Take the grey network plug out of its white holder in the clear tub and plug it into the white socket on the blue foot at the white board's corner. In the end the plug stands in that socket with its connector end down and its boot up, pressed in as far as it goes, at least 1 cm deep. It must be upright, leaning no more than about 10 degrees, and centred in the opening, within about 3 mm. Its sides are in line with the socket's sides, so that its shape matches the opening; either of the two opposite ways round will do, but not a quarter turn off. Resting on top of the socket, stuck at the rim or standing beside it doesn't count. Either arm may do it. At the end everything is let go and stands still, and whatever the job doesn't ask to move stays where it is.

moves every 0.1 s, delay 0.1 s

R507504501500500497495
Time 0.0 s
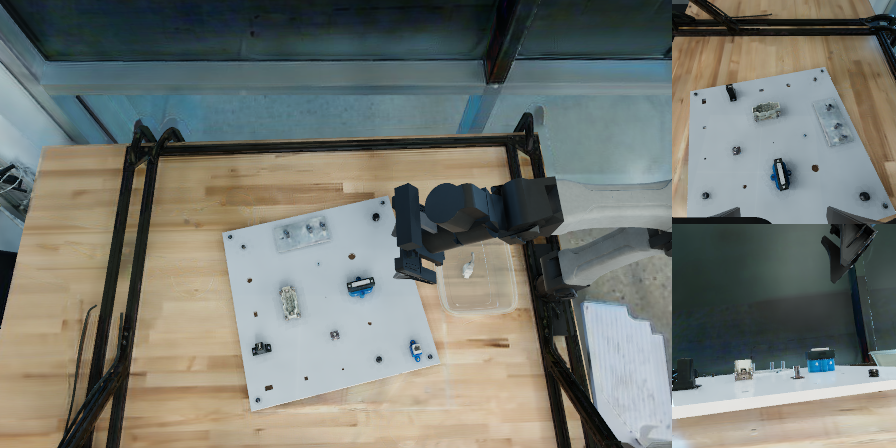C566 R528709327426567503501496600074

R514507503500501494495
R531516506499502486490
R548526509498503479493
R567538513498504470485
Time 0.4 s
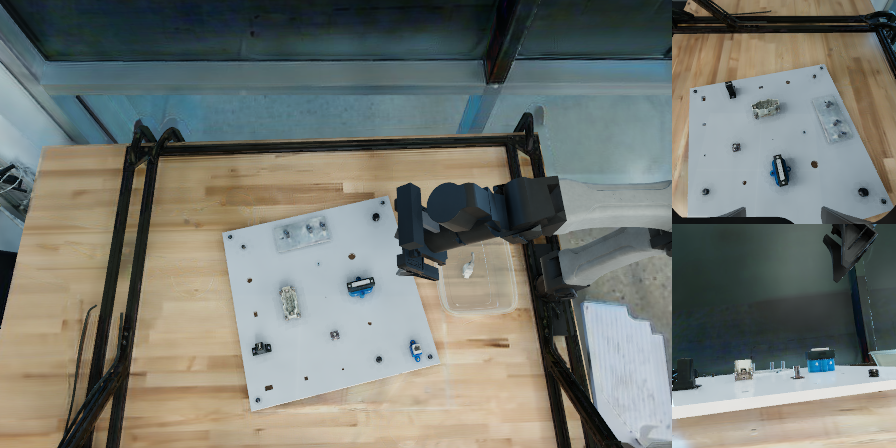C566 R530710328428569504502496600061

R580547513497505464492
R584554511496504461487
R584559509496503460500
R574554505496501464493
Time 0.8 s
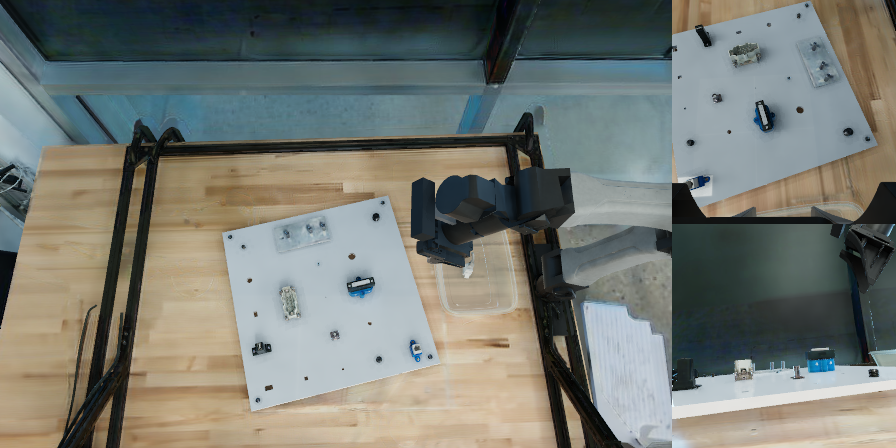C566 R548718334447584508508496600043

R564545503496500469500
R549533500496499477500
R539526499496499483500
R528518497497499487500
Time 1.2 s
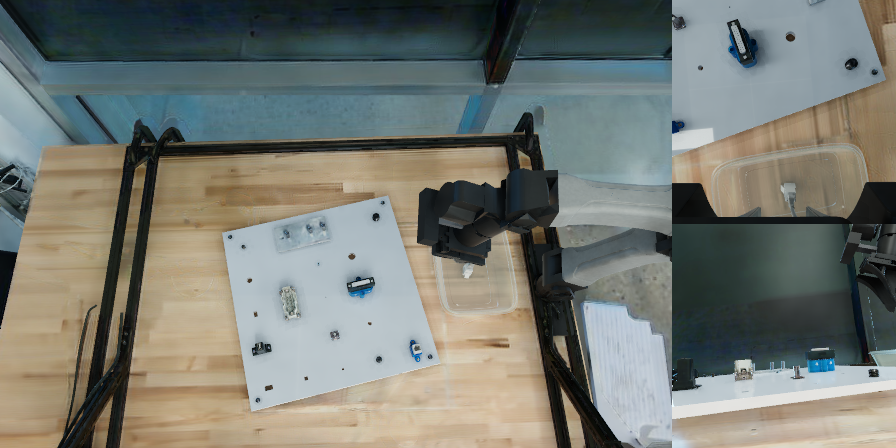C566 R563729336468595507510496599039

R522513497497499490500
R518510497497499492500
R517510497497499492500
R517510496497499492500
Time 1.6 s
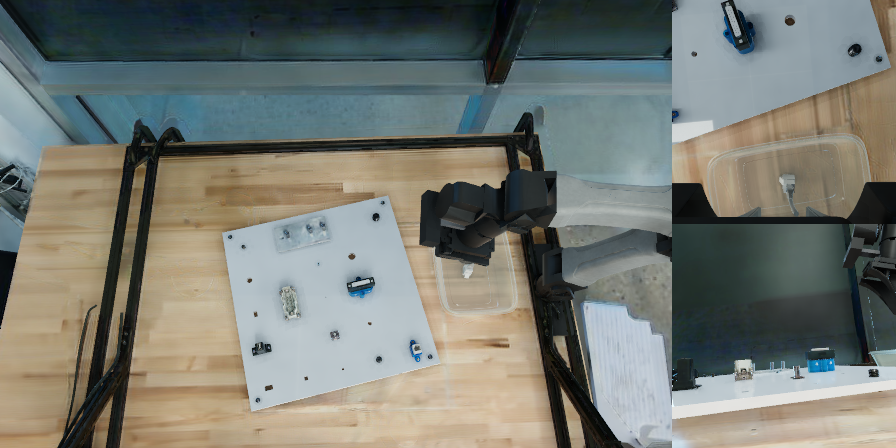C566 R565730336471596507510496599039

R517510496497499492500
R515509496498499493500
R510505498499500496500
R504502499
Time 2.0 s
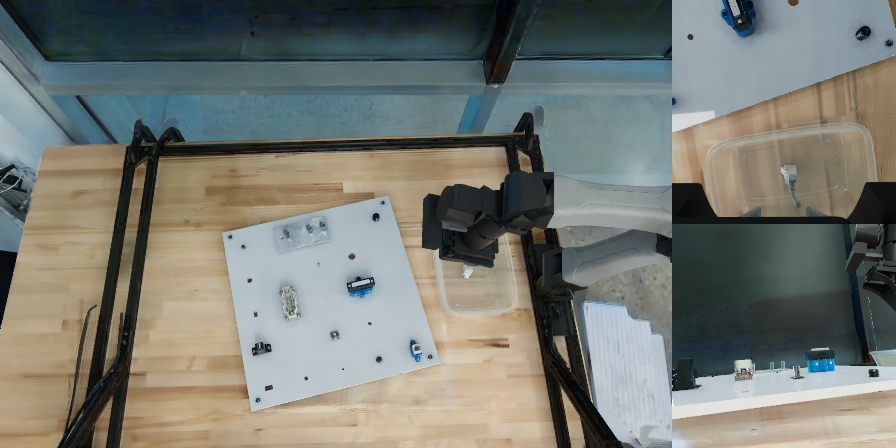C566 R568732335477597505509497600039

hold
hold
hold
R503502502500502500500
R507503504500504500500
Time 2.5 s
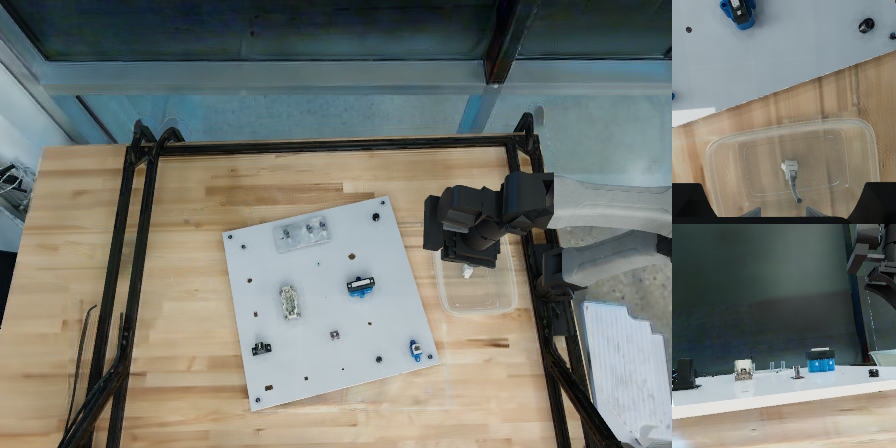C566 R569732335478597505509497600039

R511515506500506500500
R512525507500506501500
R507537506500505501495
R497542505501503504495
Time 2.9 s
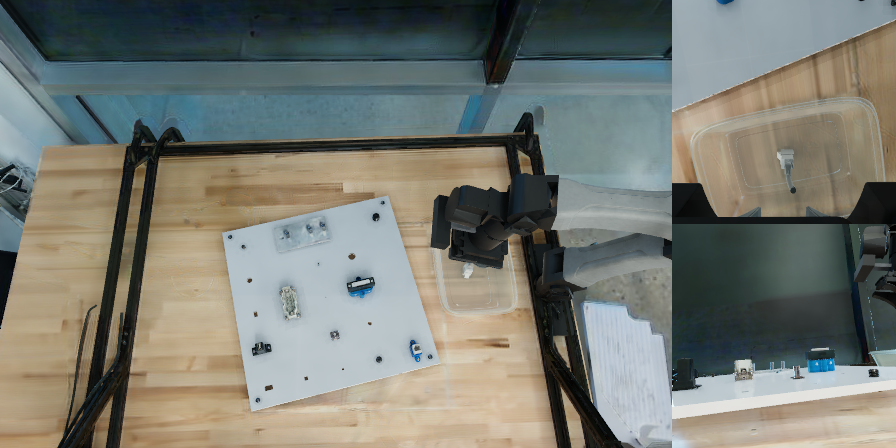C566 R576738336482598505514498599038

R487538505501501506492
R482532505502501508500
R478521506502501509495
R479516506502500508500
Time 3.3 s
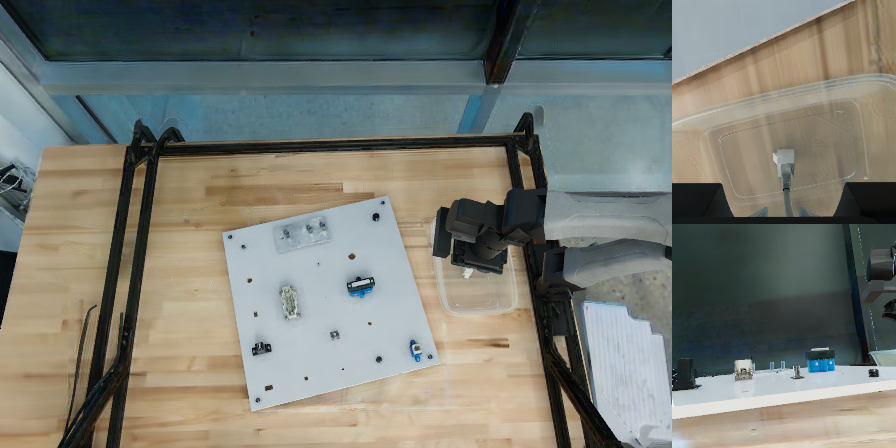C566 R579751336485599505516498599028

R481509505502500507500
R484506504502500505500
R487503504501500504500
R489503503501500503500
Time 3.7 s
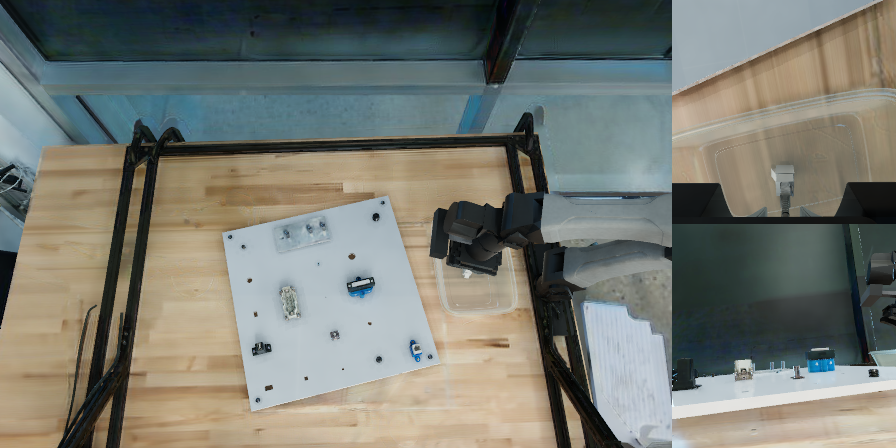C566 R577753337480598506516498599028

R491503503
R492503502
R494502502
R496501501
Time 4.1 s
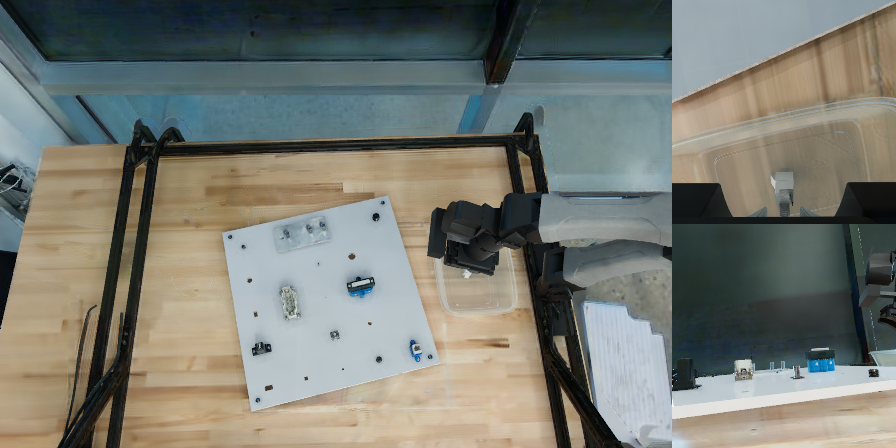C566 R575754337479598506516498599028

R498500501
hold
hold
hold
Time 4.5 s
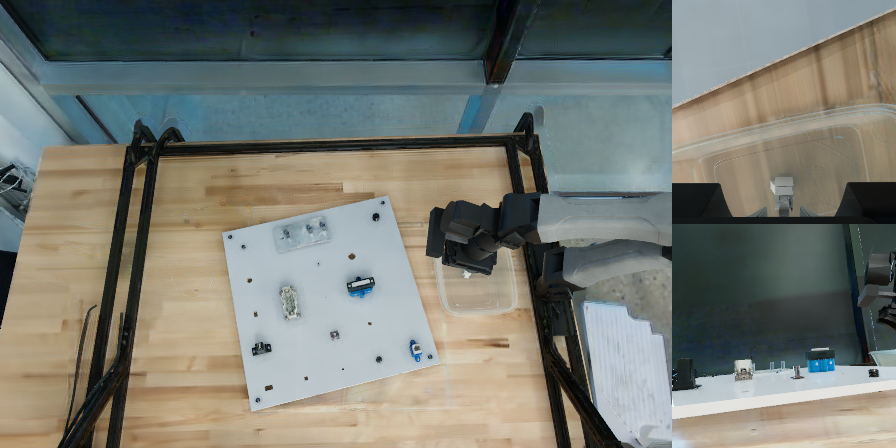C566 R574754337478597506516497599028

R501500500500500499495
R501500500500500499495
R501500500500500500493
hold
hold
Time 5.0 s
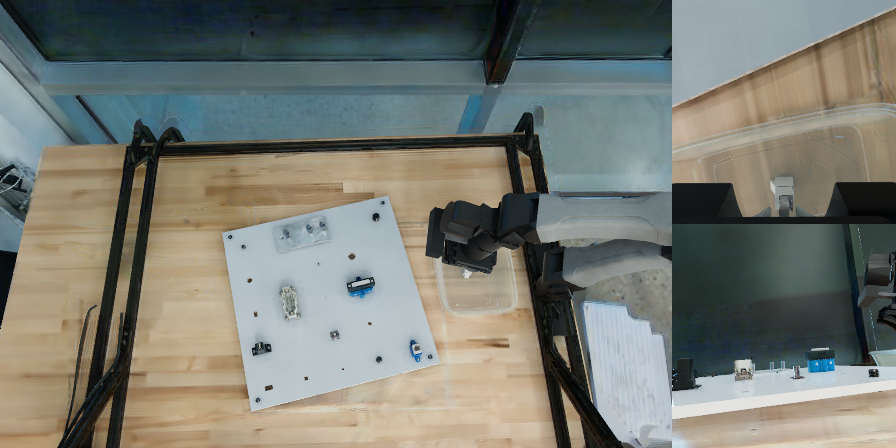C566 R574754337478597506516498599018

hold
hold
hold
hold
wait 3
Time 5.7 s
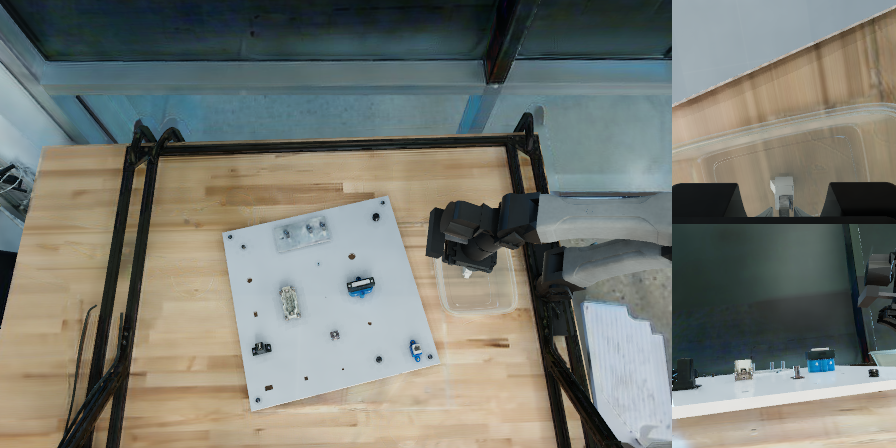C566 R574754337478597506516498599018

hold
hold
R500500501500500499482
R500500500500500499482
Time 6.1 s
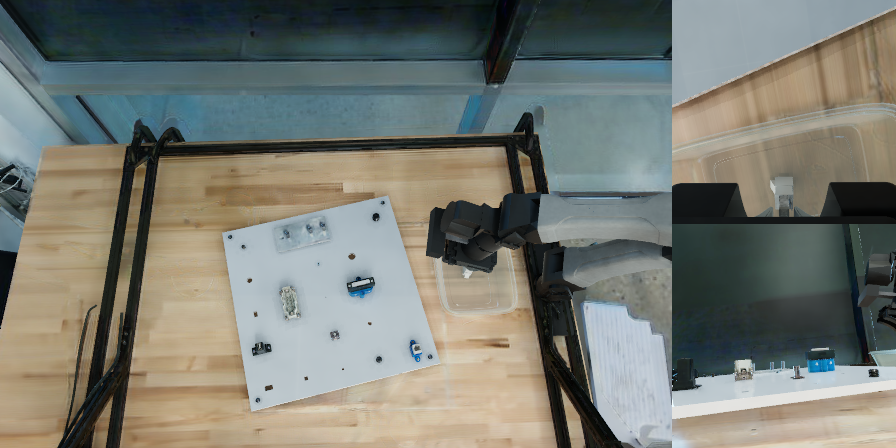C566 R574754337478597506516497599012

R500500500500500499493
R500500500500500499494
R500500500500500499494
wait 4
R500499500
hold
R500498500
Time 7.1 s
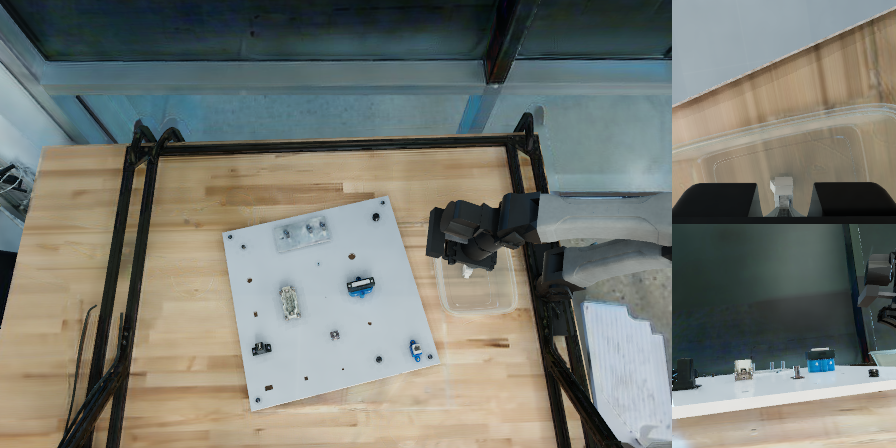C566 R574754338478597506516498599007

R500497500
R500496500
R500495500
R500494500
R499493500
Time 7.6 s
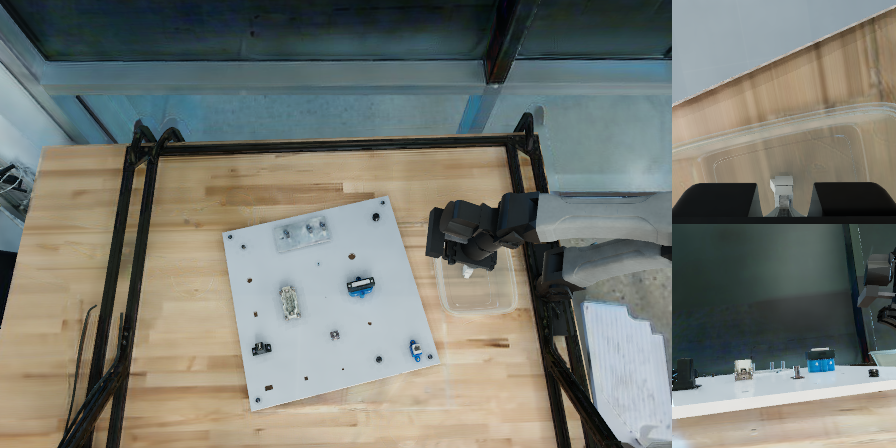C566 R575754337479598506516498599007

R498491500
R497490501
R497492501
R498494501
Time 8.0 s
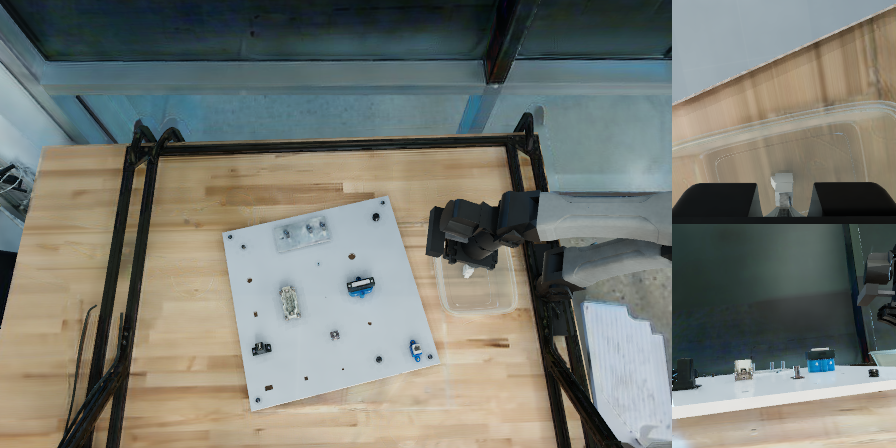C566 R575753337479598506516498599007

R499495500
R498496500
R498496501
R497496501
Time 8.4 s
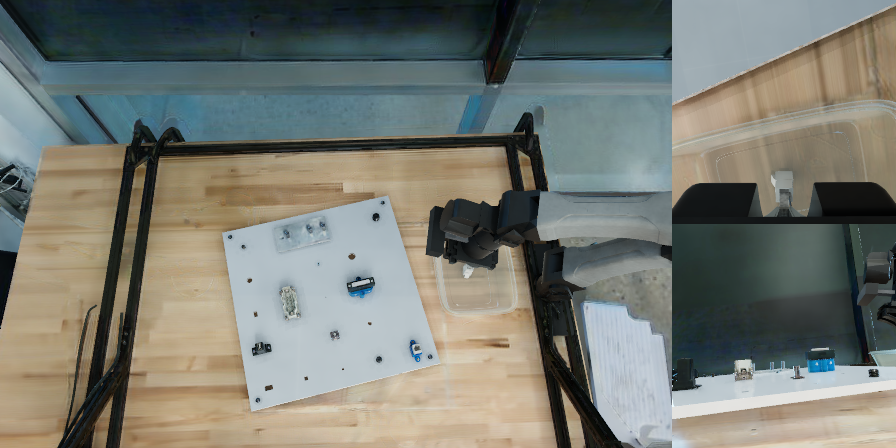C566 R575752337480598506516498599007

R498496501
R498497500
hold
hold
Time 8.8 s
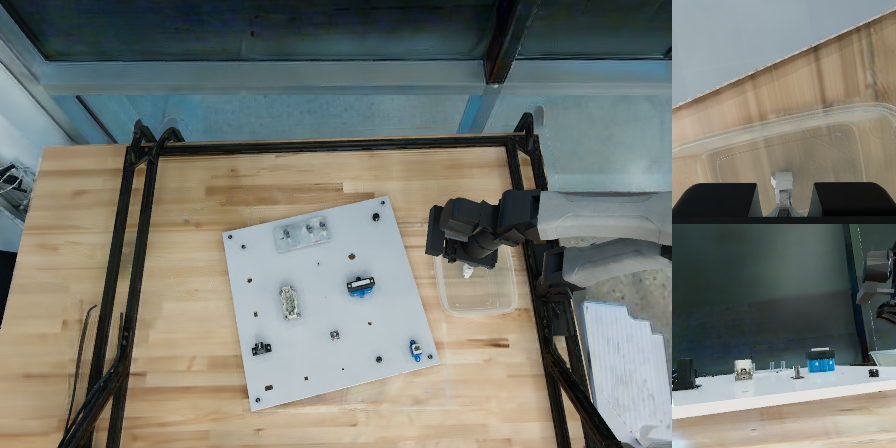C566 R574752338479598506516498599007

hold
hold
hold
hold
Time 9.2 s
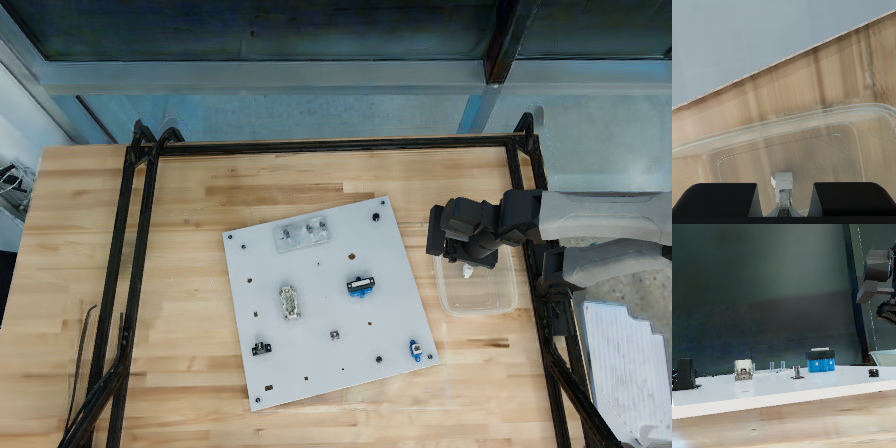C566 R574751338478597506516498599007

hold
R500494500
R500488500
R498474497501499502494
R497465494502497503494
R489463477505492505494
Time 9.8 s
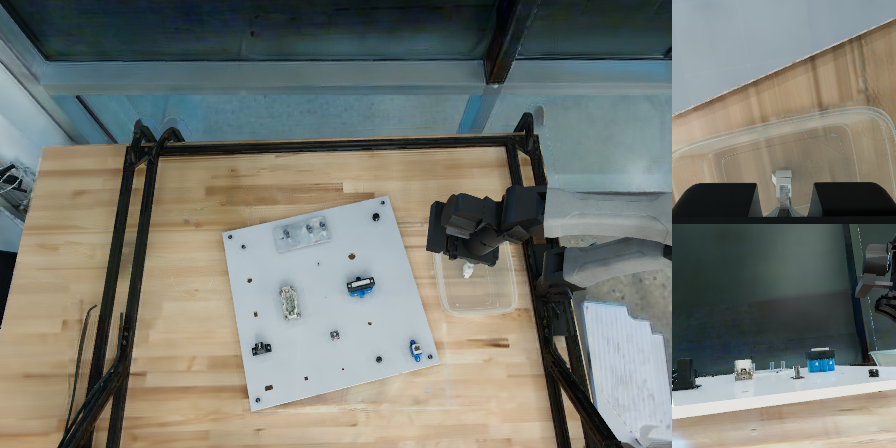C566 R573746337476597506515497599007

R481467463509488507494
R474481449511486508494
R468491447512489510494
R463501450513492510494
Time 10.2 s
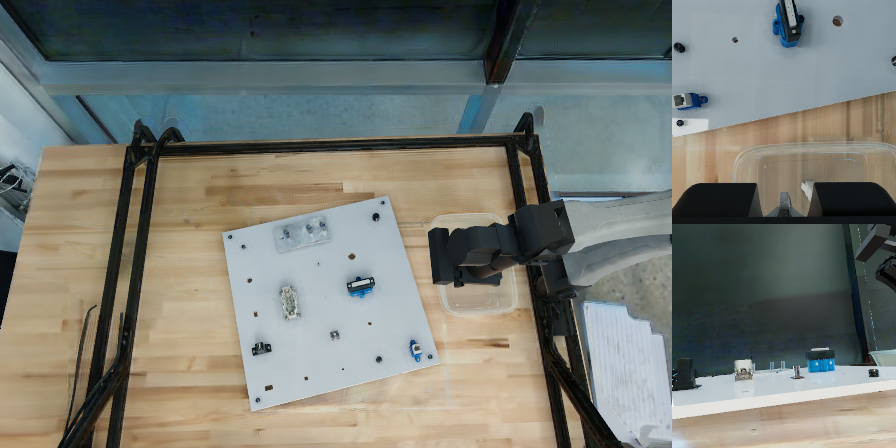C566 R566735323465593506494491599007

R455506452512495512494
R453507456510497514494
R453506459508498515494
R459507467506499514494
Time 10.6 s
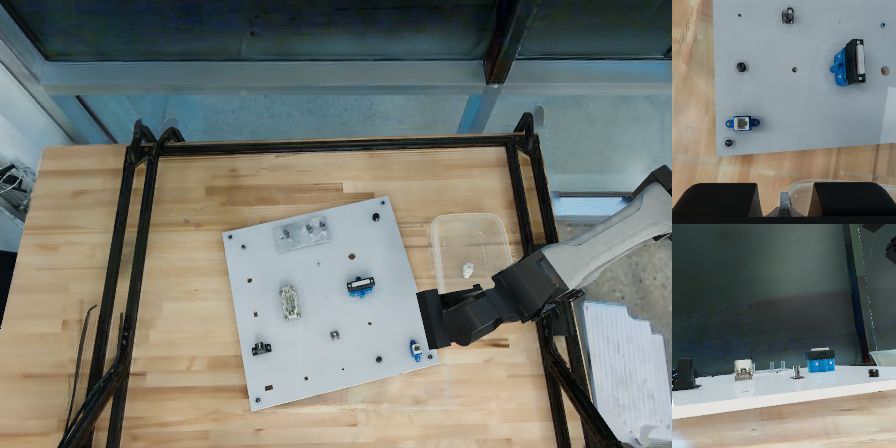C566 R557737307458590511480479596007

R464508472504499512494
R472509480502501509494
R477509485501501507494
R482506490501502506494
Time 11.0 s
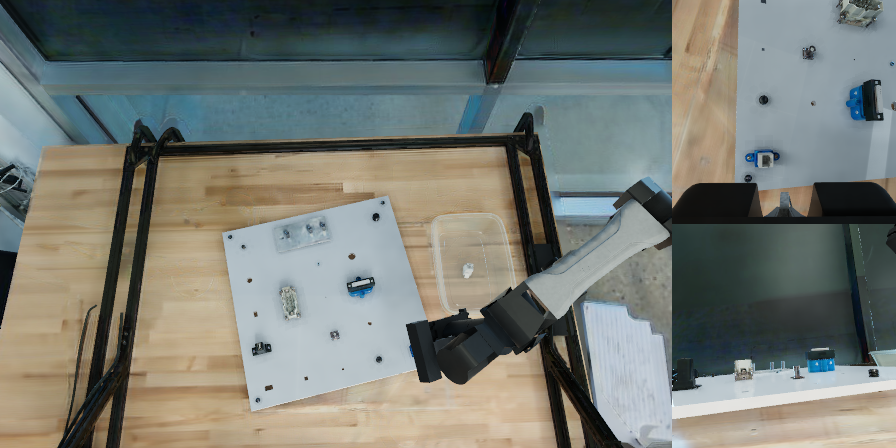C566 R549739299451586514478473594007

R486504494500502505494
R489503495500502504494
R490503496500502503494
R491504496500502503494
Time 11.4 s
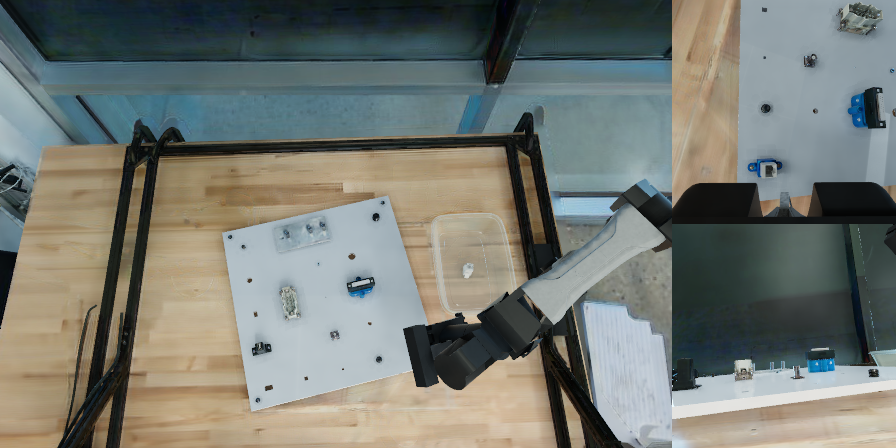C566 R547739298449585514479472594007

R491504496500501503494
R493504497
R496503498
R499502499
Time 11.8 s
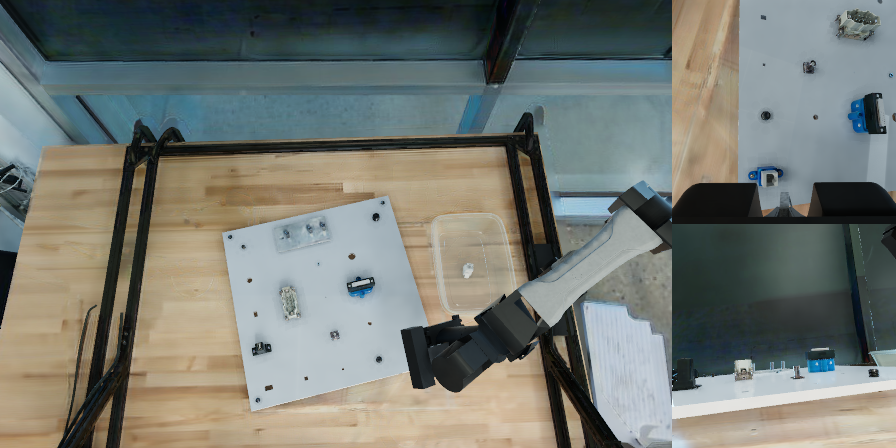C566 R545740297447584514481472594007

R501502500
R502502501
R502503502
R502502502
R502502502
R502502502
R502502502
R502502502
R502502502
R501502501
R500502500
R497502497
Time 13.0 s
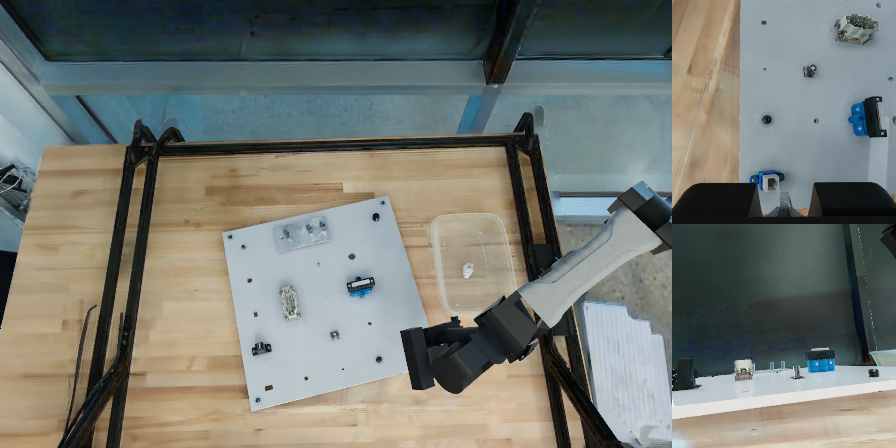C566 R545740296446583514481472594007

R493502495
R493504495
R492504494
R492502493498500503494
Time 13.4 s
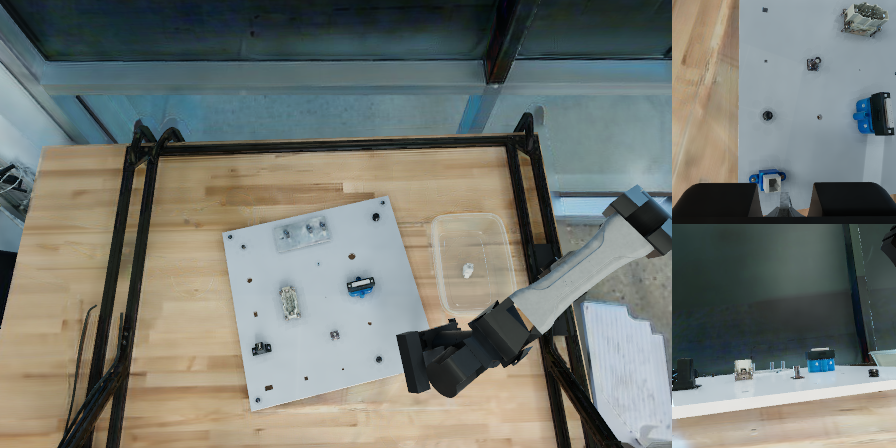C566 R545743296449585516480470593007

R493503494498500503494
R495504496
R497504498
R498503498
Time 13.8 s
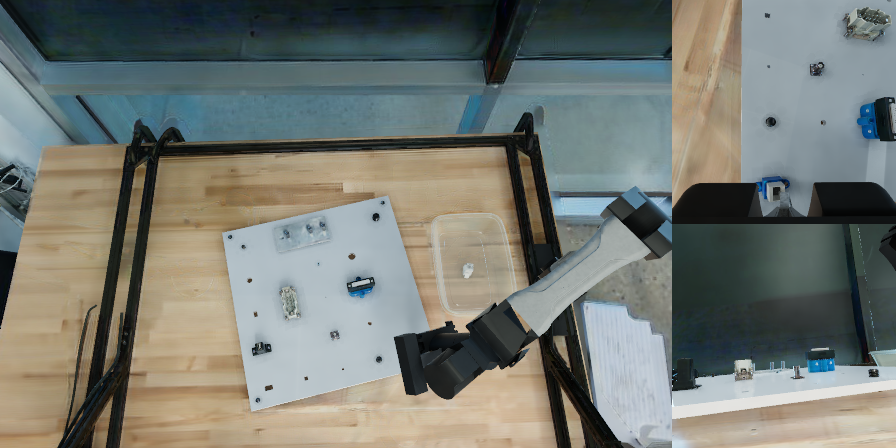C566 R543744295448584515480471594007

R498501499
R497500499
R498500499
R498500499
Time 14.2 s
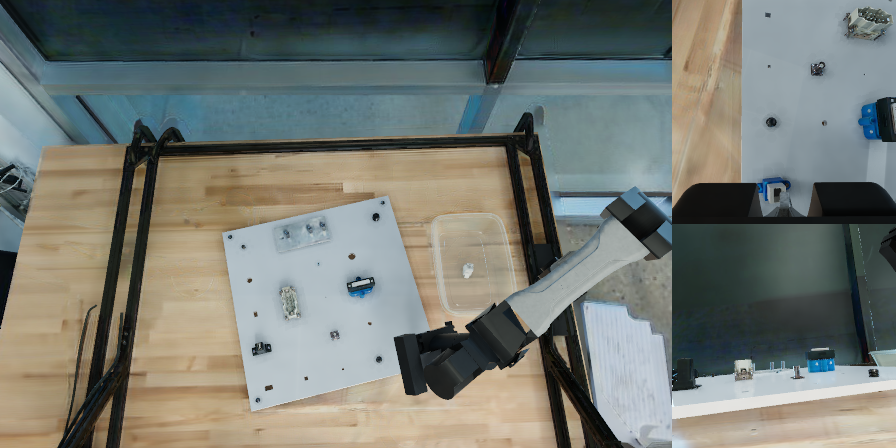C566 R543744295448584515481471594007

hold
hold
hold
R500502499
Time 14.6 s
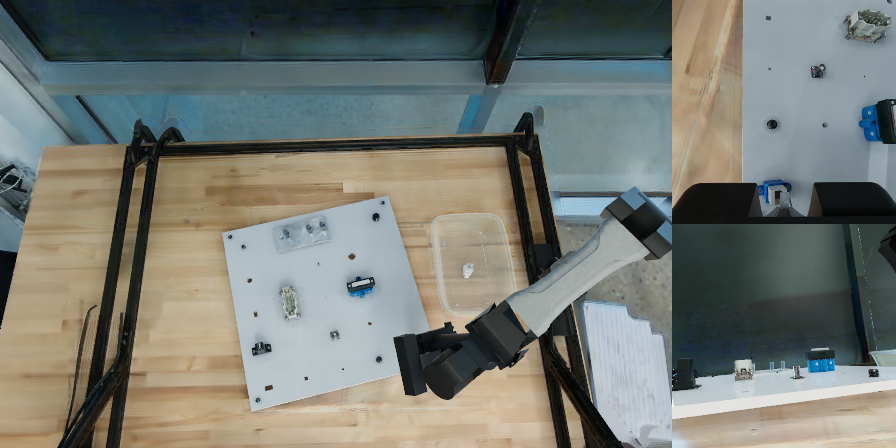C566 R543744295447584514481471594007

R500503498
R500504498
R500505498
R500504498
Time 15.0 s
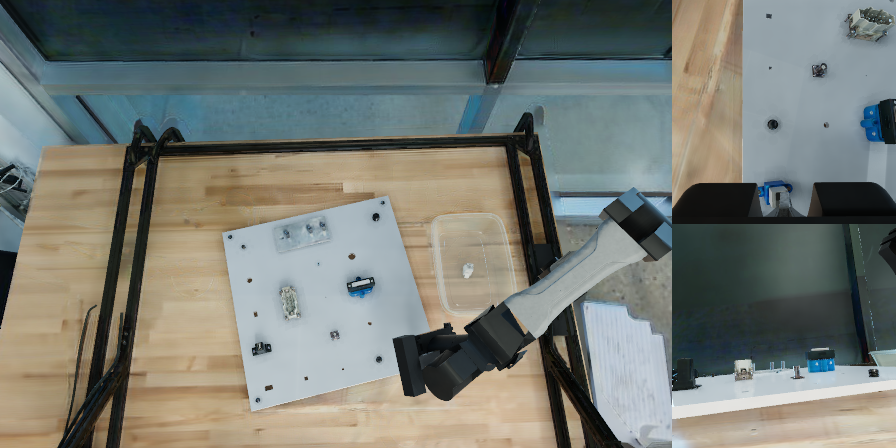C566 R543745295447584515481471594007

R500503498
R500503498
R500504499
R501504499
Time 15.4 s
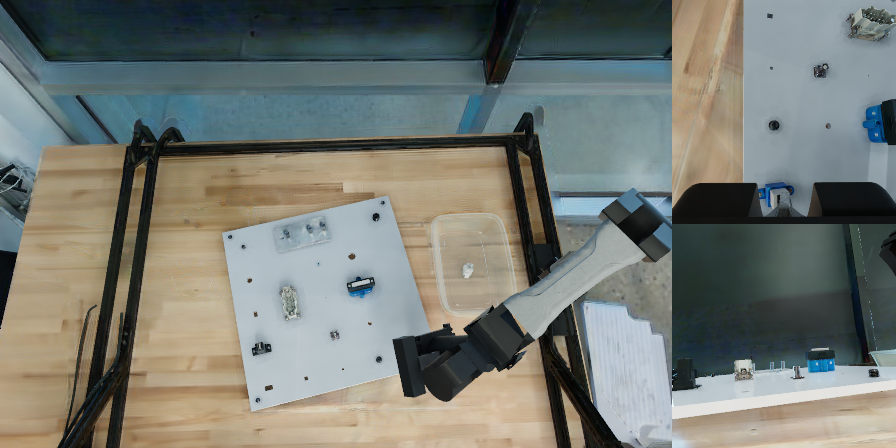C566 R542746295447583515481471594007

R501505499
R501505499
R501505499
R501505499
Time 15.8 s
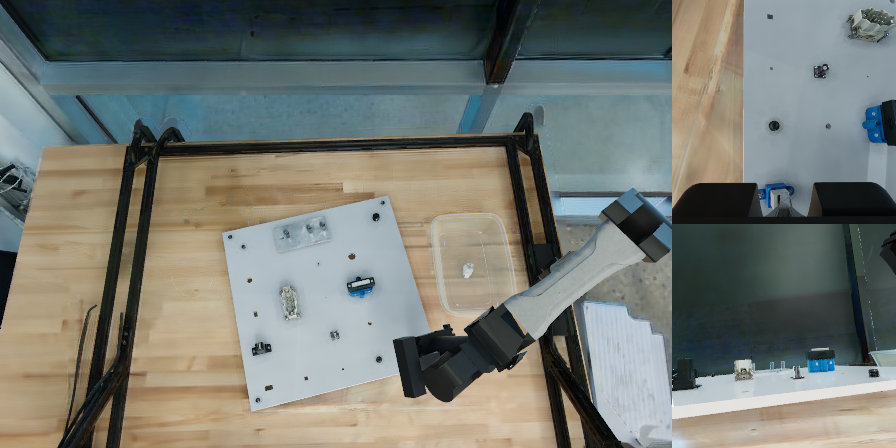C566 R542746294446583515481471594007

R501505499
R501505499
R501505499
R502505499
R502505498
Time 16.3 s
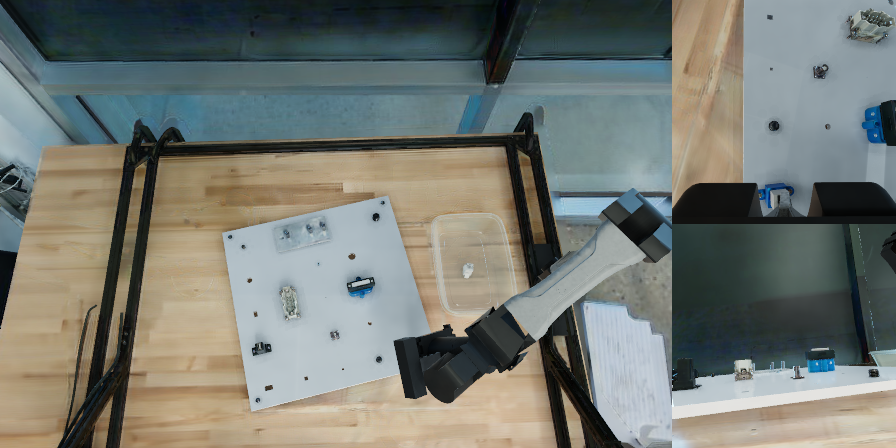C566 R542746294446583515481470593007

R502504498
R502504498
R502504498
R502505498
R502504498
R503503497498499499494
R505501496
R507501496498498499494
R509501496498497499494
R510501497498497499494
R511501498498497498494
R511501498497497497494
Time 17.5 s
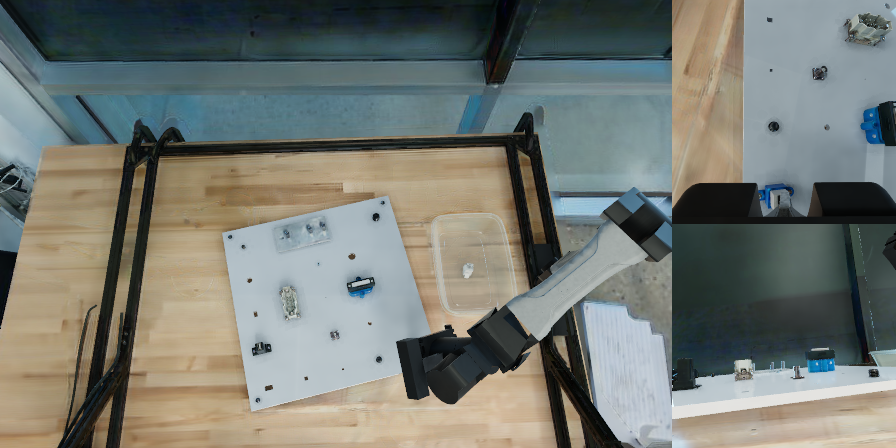C566 R542746294444581516481469593007

R511501498498497496494
R511502498498497496494
R511503498499498495494
R510504498499498495494
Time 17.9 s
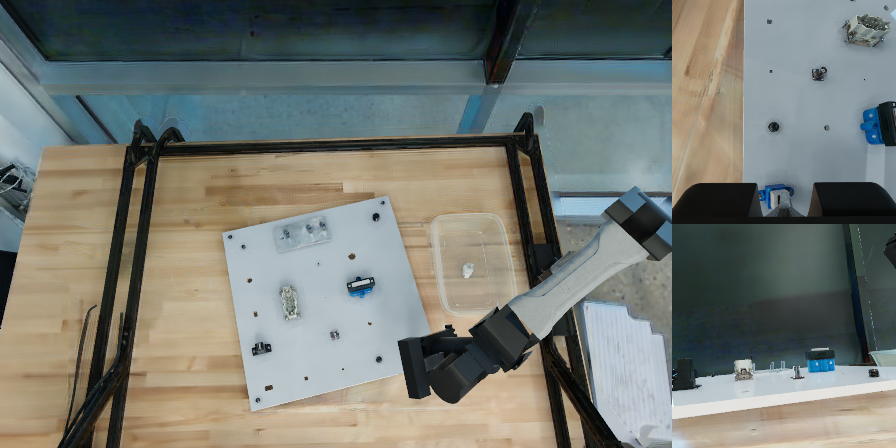C566 R542746294443581515481469593007

R510505498499498495494
R510506497499498494494
R510508498500498494494
R510508498500498494494
R510508498500498494494
R510508498499498494494
R510508498499498494494
R509507498500498494494
R509507498500498494494
R509507499500498494494
R509507499500498494494
R509507499500498494494
R509507499500498494494
R509507499500498494494
R509507499500498494494
R509507499500498494494
R509507499500498494494
R507505499499499495494
R505503499499499495494
R504501498498499496494
R503500498498499496494
R504499497498499496494
R504499496498498497494
R504498495498498497494
R504499496498498497494
R503498496498499497494
R503498496498499497494
R503499496498499497494
R503499496498499497494
R503498496498499497494
R503499496498499497494
R503499496498499497494
R503498496498499497494
R503498496498499497494
R503499496498499497494
R503499496498499497494
R503498496498499497494
R503498496498499497494
R505498496498498497494
R507499497498498497494
R507498497498498498494
R508498497498498498494
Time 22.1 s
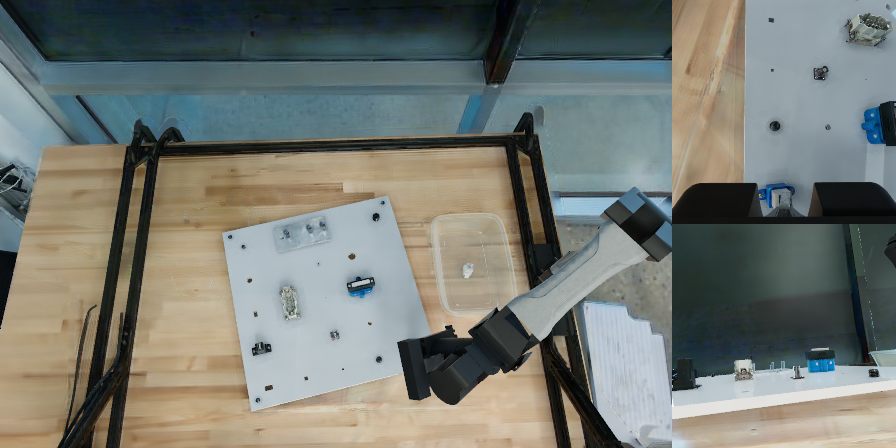C566 R543746294444581515481469593007

R508497497497498498494
R508497496497498498494
R508497497497498498494
R507497497497498498494
R507497497497498498494
R507497497497498498494
R506496497498498499494
R505496497
R505496497
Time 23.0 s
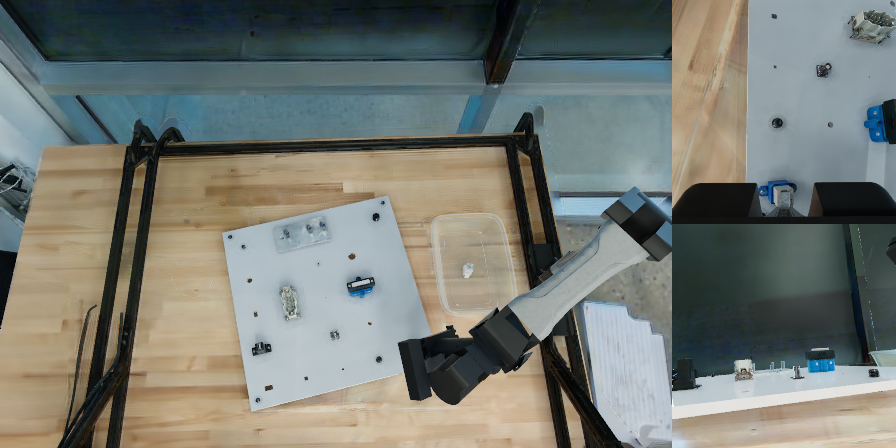C566 R544746294445582515480470593007

R504497498
R503499498
R499499501
R490495507503503505494
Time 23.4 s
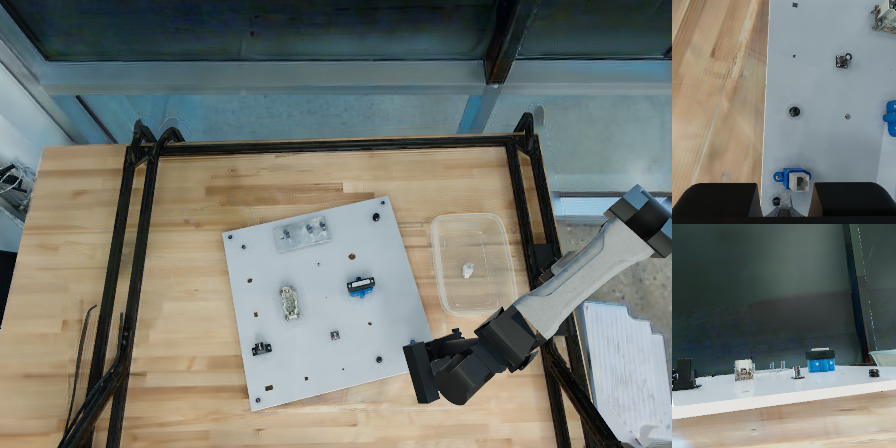C566 R548747291449586508474476593007

R487493507503504506494
R487494506503503506494
R487490506503503506494
R488488505502503506494
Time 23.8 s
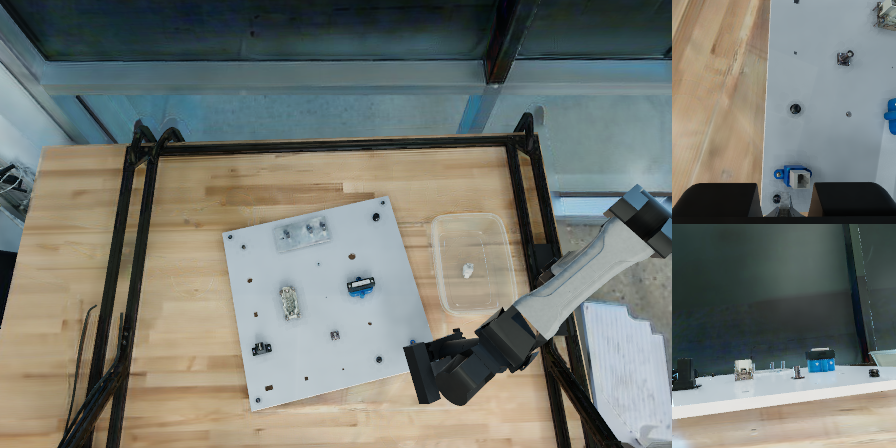C566 R548747292449586509474475593007

R488483504501503505494
R487478503501503504493
R485479504501504503494
R485484507502504501494
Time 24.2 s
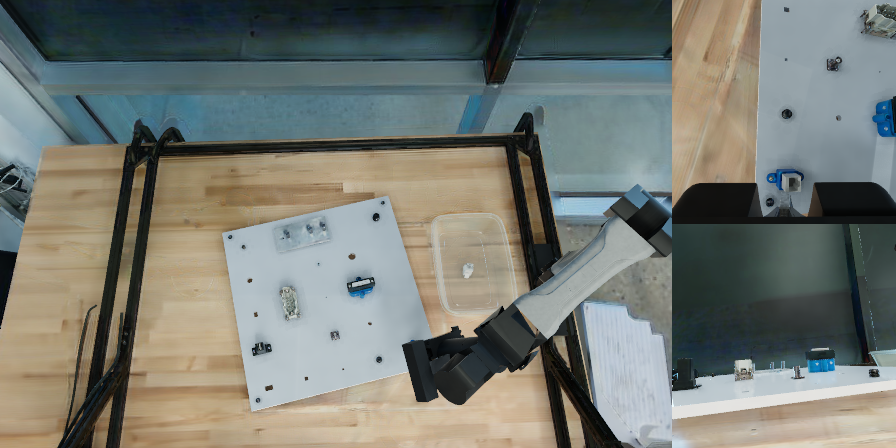C566 R546744292447584511477473594007

R490495508503504500494
R495504507503502499494
R498507505503501498494
R498509504503501498494
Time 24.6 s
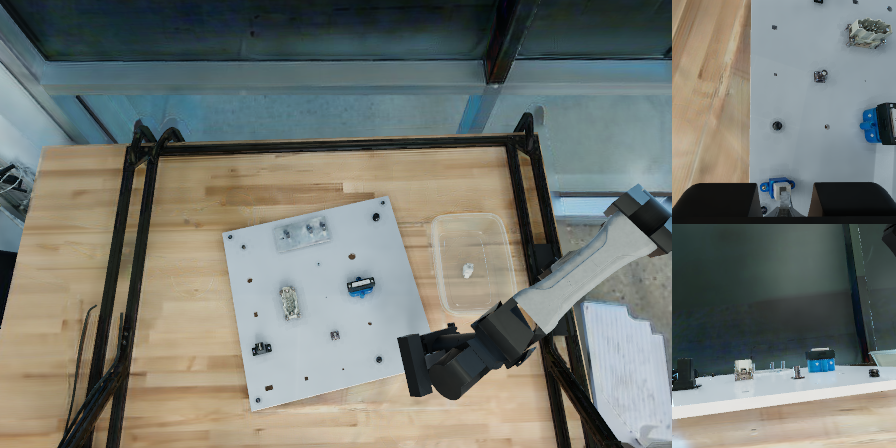C566 R543741293446583512480474594007

R498509504503501498494
R498508504503501498494
R498508504503501499493
R498507504503501499494
R498506503
R498504502
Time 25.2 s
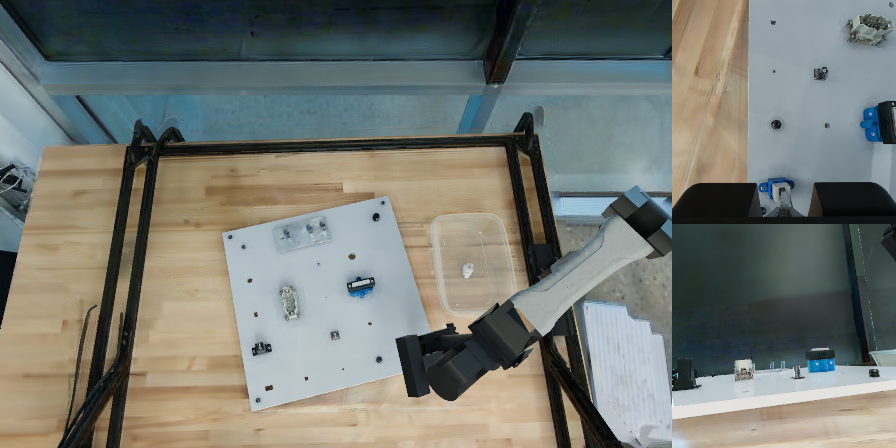C566 R543743294447584513480473594007

R498502501
R499500501
hold
hold
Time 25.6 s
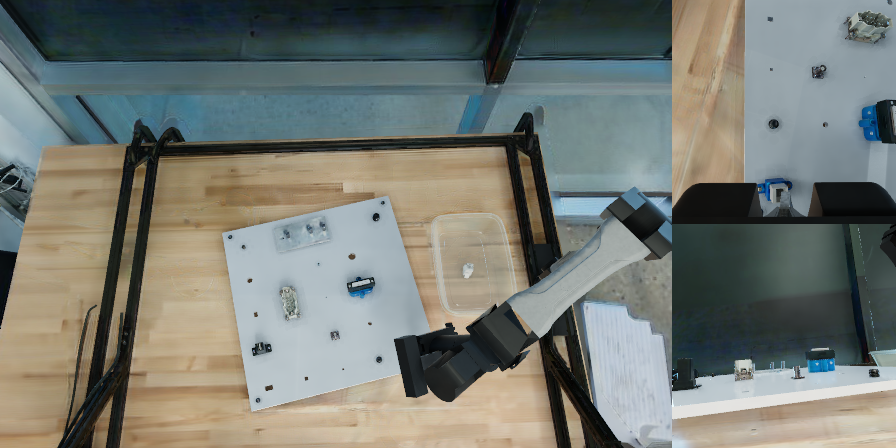C566 R543743294447584515480471594007

hold
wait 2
R500501498
R500502498
R501503498
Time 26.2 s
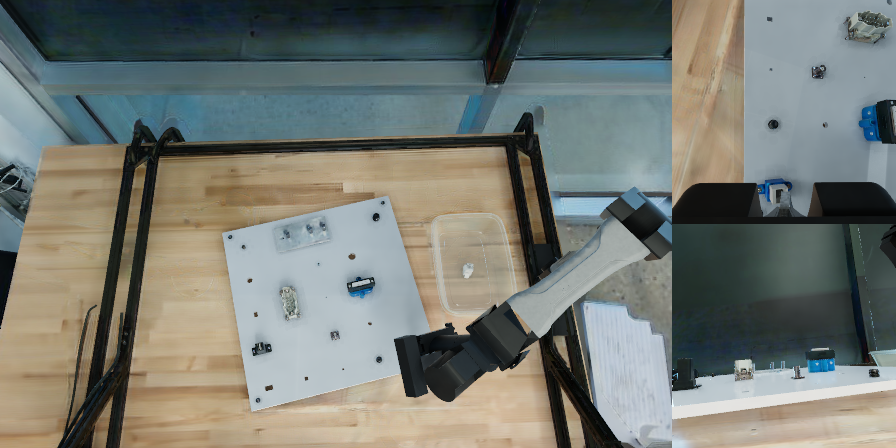C566 R543744294447584515481471594007

R501504498
R501504498
R501504498
R500504498
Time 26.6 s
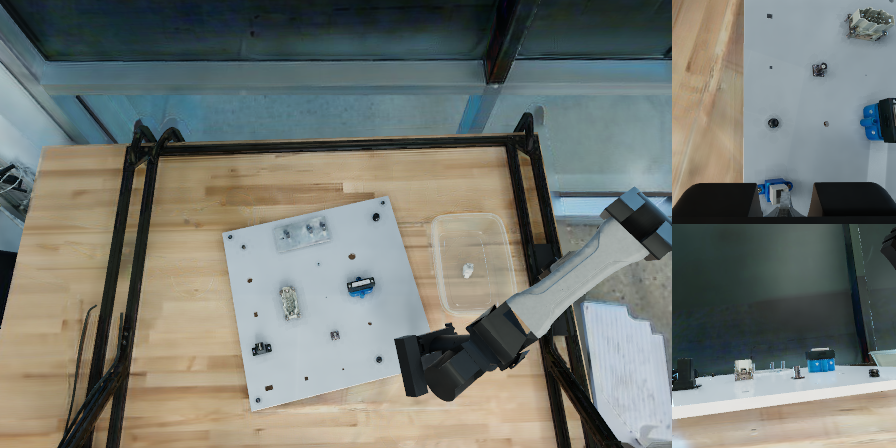C566 R543745295447584515481471594007

R500504497
R500503498
R500503498
R501503498
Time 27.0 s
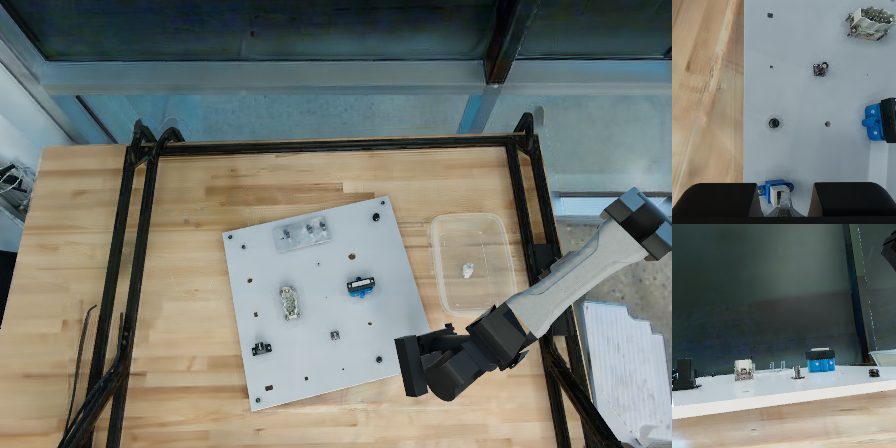C566 R543746295447583515481471594007

R501502498
R501502498
R501501498
R500501498
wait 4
R501500498500499500494
R502500496
R503499494500498500493
R503499494
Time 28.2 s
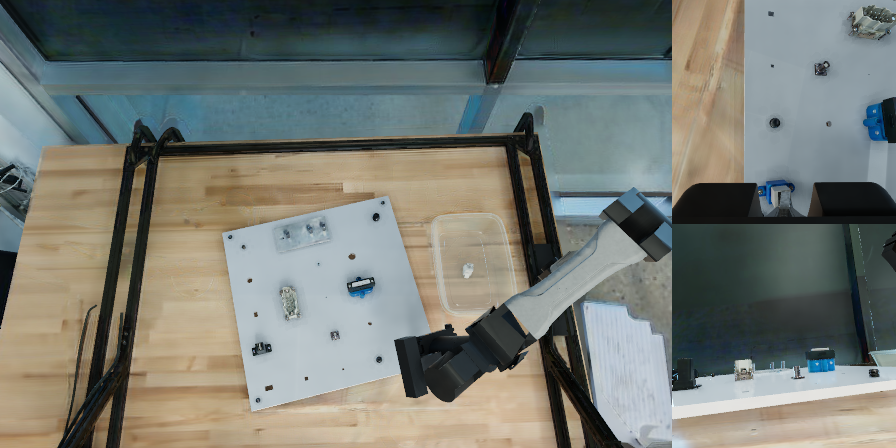C566 R543746294447583515480471594007

R503499496499498500494
R504499496
R505499496
R506499496
R505500496
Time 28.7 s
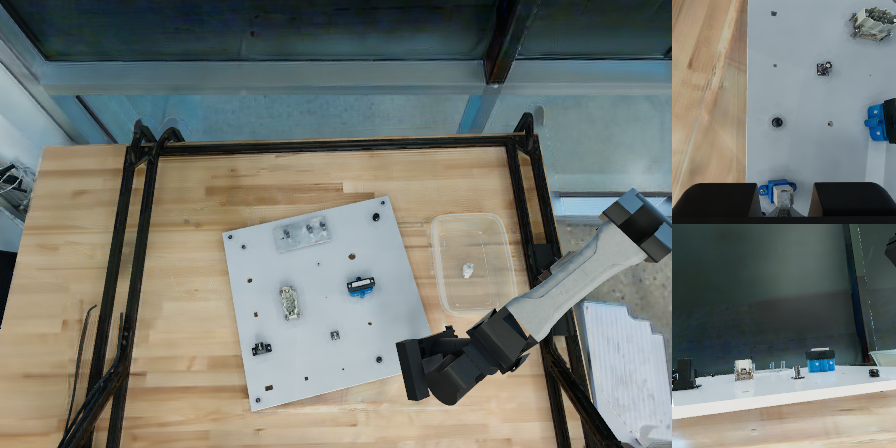C566 R544746294446583515480470593007

R505501496499498499494
R505502496499498498494
R504503496499498498494
R504504496499498497494
R504504496499498497494
